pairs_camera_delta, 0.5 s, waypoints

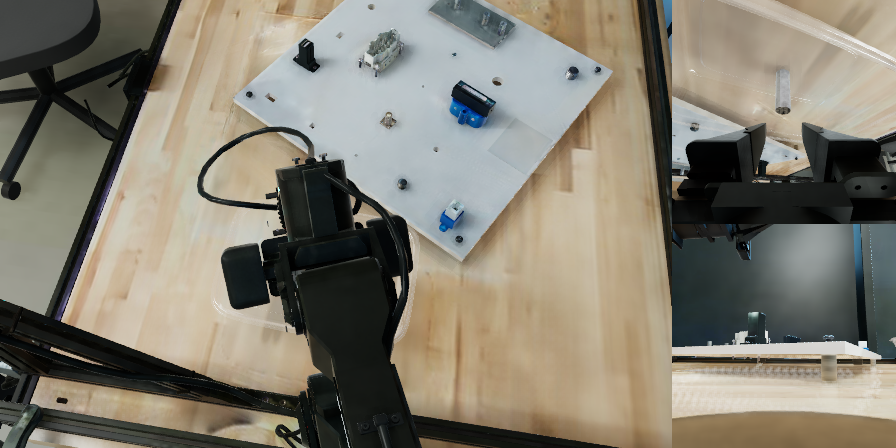R -28 30 700, -14 -12 98, -98 19 -11, 34. Camera 709, 1 -48 -88

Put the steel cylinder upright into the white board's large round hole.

position x=-1 y=+9 z=+24 rotation rx=+0.8 ry=-0.2 rz=+0.1 grip=-34
